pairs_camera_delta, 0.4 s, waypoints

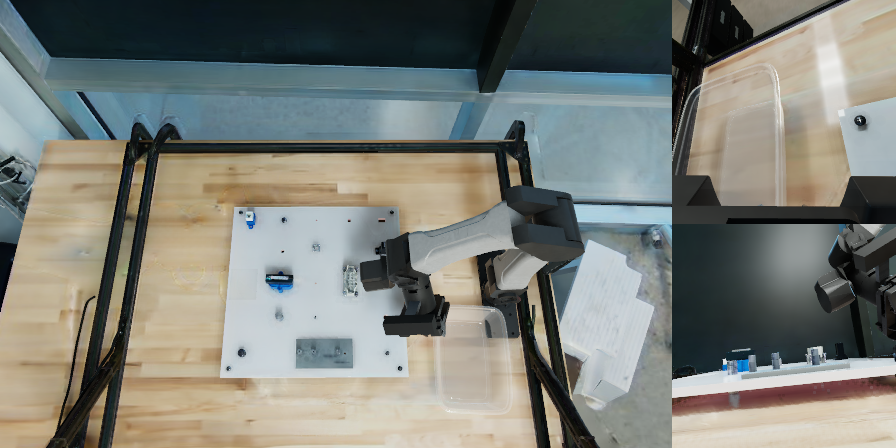R 205 221 1037, 28 90 35, -90 11 42, 33. Camera 1086, 1 -39 -92

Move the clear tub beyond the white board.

grip=-33
